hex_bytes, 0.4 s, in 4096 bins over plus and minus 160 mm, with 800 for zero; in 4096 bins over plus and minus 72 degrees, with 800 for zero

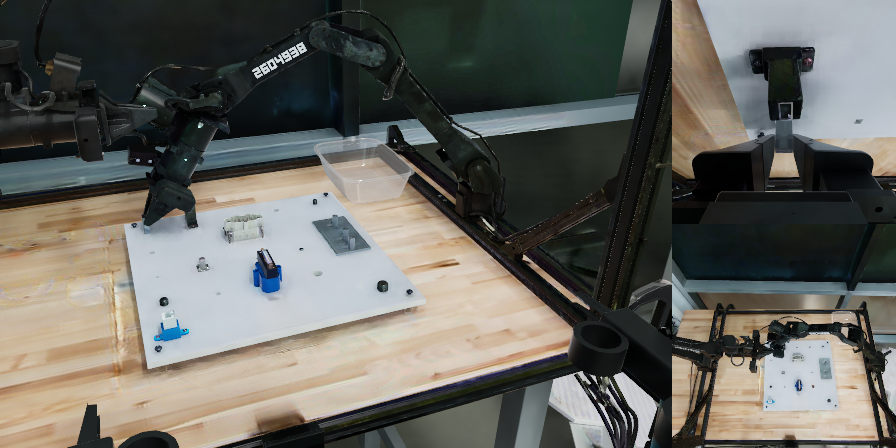R -313 466 906, -52 83 -21, 35 -2 -93, 16. Camera 522, 0 47 88, 100 0 0

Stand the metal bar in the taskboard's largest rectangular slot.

829802839800800800FFF
